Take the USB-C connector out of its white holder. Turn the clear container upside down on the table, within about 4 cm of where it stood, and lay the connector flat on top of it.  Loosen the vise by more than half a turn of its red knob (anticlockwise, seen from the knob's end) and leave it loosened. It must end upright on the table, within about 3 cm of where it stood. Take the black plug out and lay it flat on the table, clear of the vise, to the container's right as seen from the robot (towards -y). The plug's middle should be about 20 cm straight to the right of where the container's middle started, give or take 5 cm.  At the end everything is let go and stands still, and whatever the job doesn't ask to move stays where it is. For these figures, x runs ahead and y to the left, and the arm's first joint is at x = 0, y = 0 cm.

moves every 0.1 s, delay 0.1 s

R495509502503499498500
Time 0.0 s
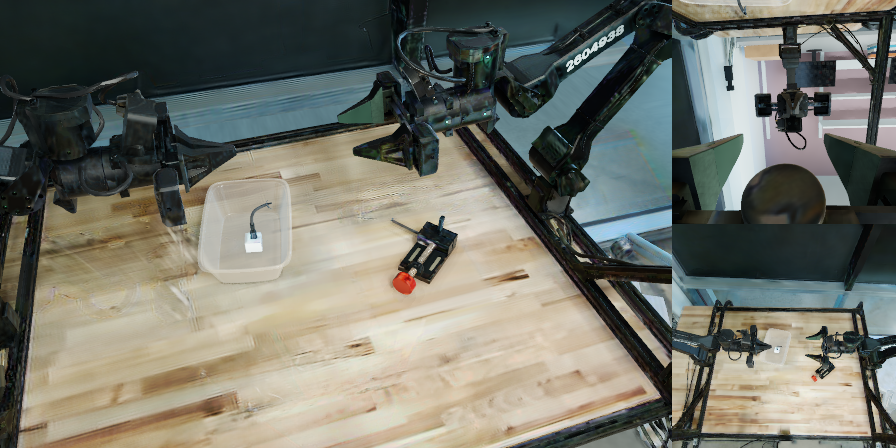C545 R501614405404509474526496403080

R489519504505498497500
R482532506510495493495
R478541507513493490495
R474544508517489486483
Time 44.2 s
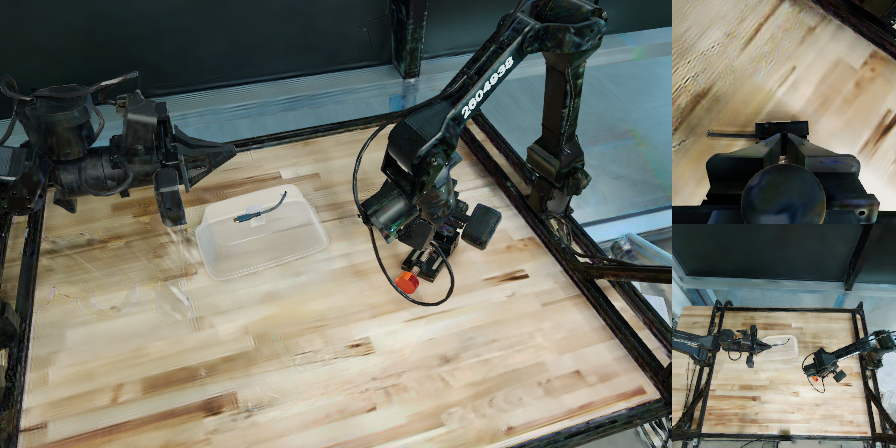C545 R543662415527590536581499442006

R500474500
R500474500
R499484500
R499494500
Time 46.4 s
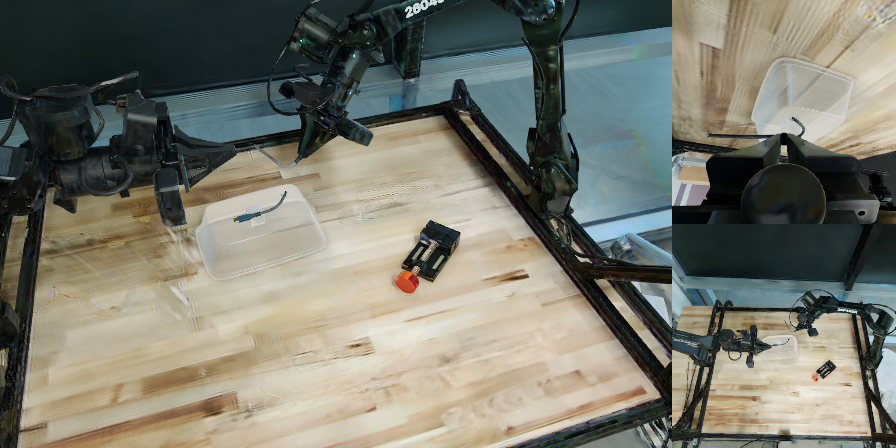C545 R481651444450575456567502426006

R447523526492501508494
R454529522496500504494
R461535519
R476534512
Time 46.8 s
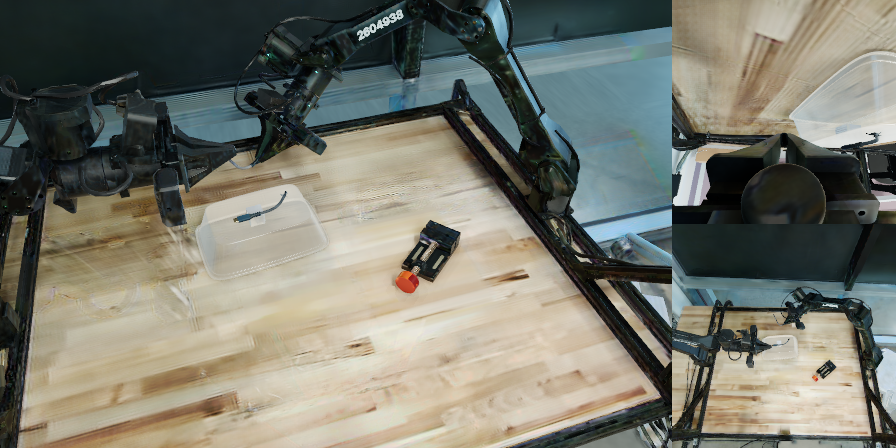C545 R461662453442565450566501425006

R487528507
R495523502
R498518501
R500510500500500500524
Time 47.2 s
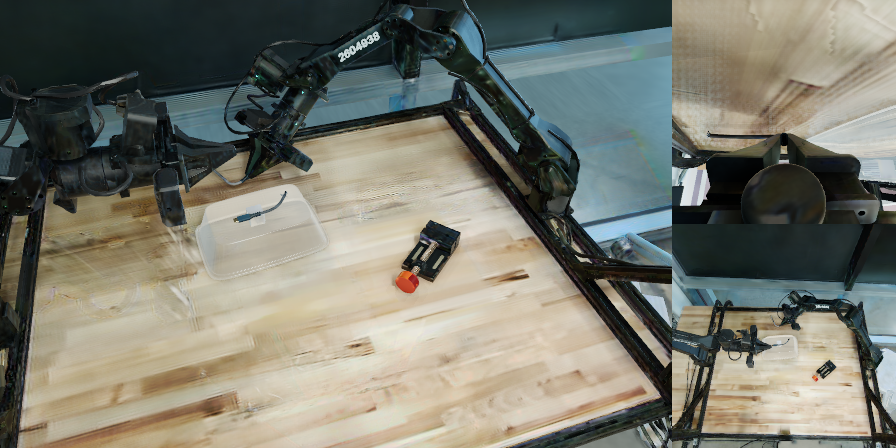C545 R456673456443565450566501425006

R500502499500500500524
R500500499500500500519
hold
hold
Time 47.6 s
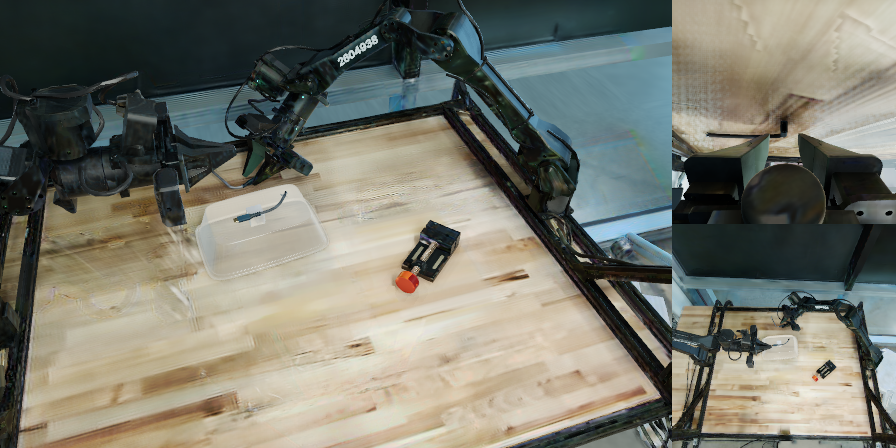C545 R456675456443565450566501425029

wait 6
R500490500
R501479499
R505470500500503500500
R509466498500506500500
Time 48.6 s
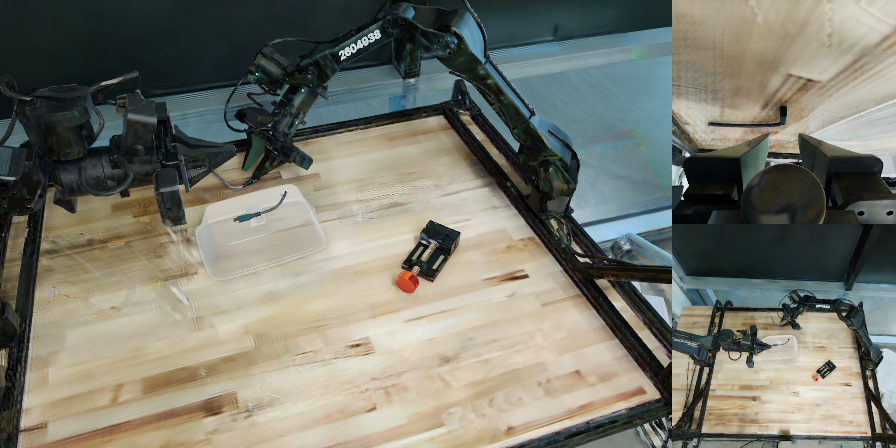C545 R457670456442565451565501424029

R519464496501514498500
R527460495501519497500
R529460495501521497500
R528462495501520498500
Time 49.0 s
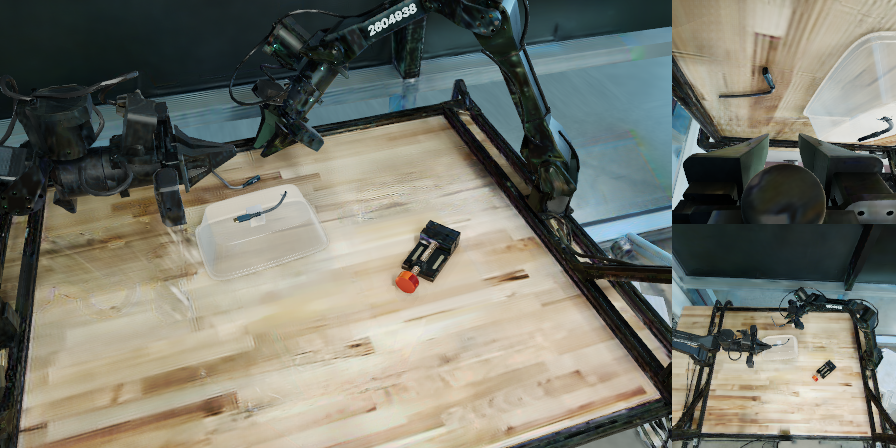C545 R465654454436568464549500413029

R523469497501516498500
R518476498501512499500
R510488499500507499500
R503496500
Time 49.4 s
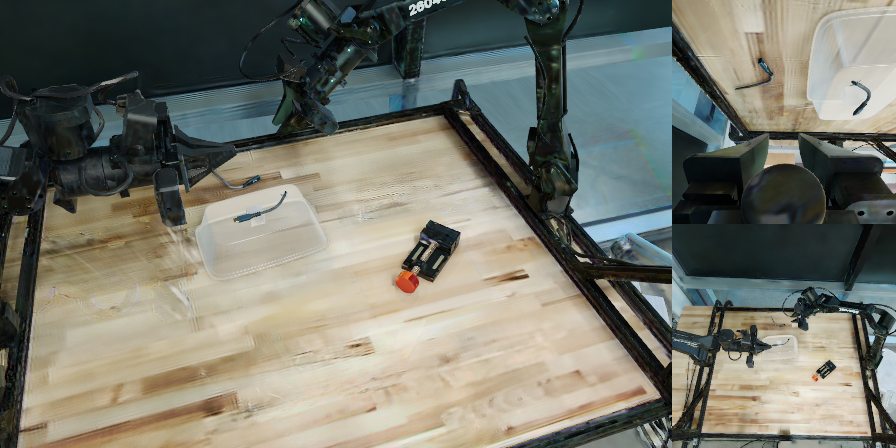C545 R473643452432570478531501405029

hold
hold
hold
hold
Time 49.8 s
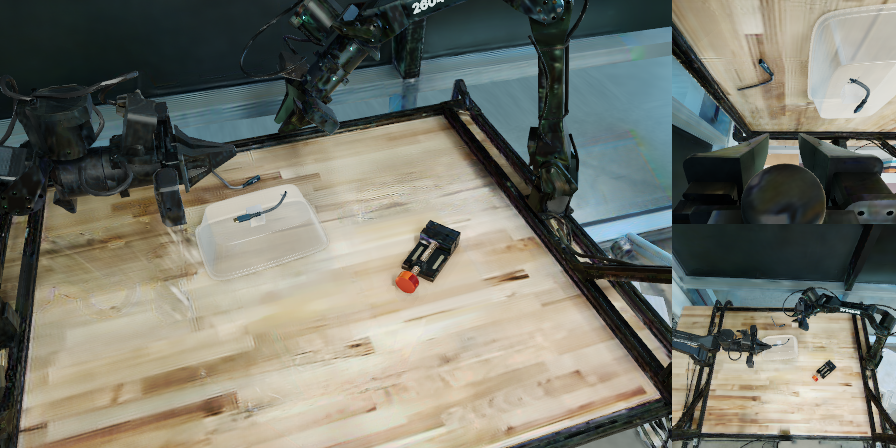C545 R474642452432570479529500404029

hold
hold
hold
hold
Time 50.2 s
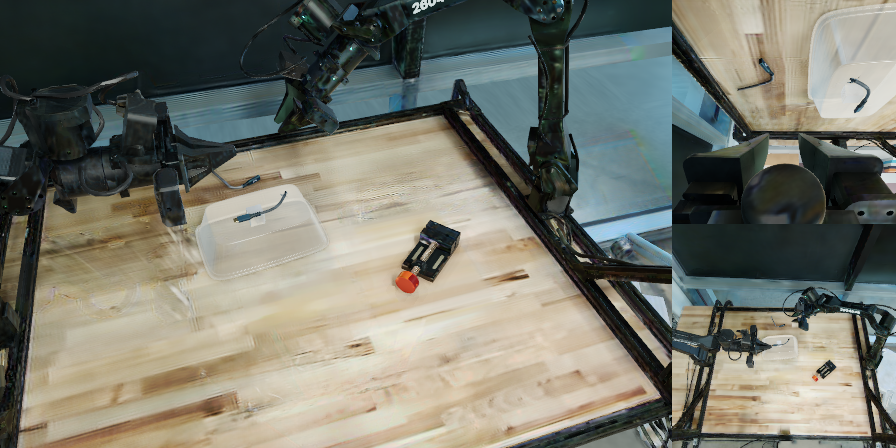C545 R474642452431570479529500404029

hold
hold
hold
hold
